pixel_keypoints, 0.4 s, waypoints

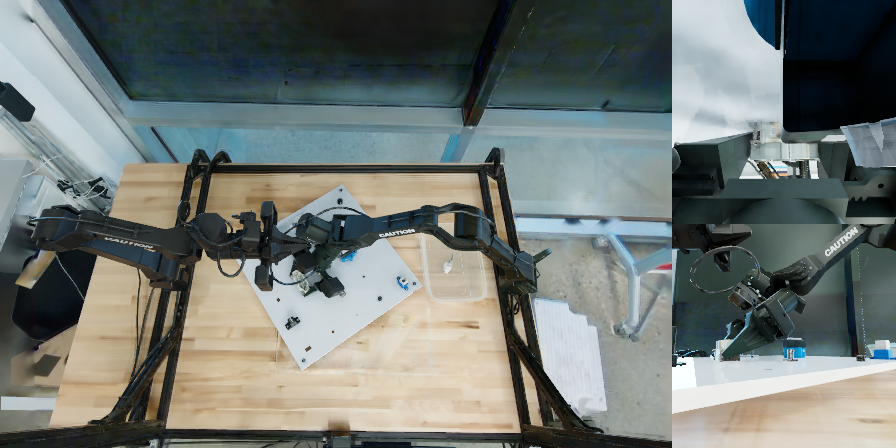R -94 158 1015, -58 70 41, 60 71 -37, 64. Camera 1027, -2 -42 -91

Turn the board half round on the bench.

R488538493463589475477602494
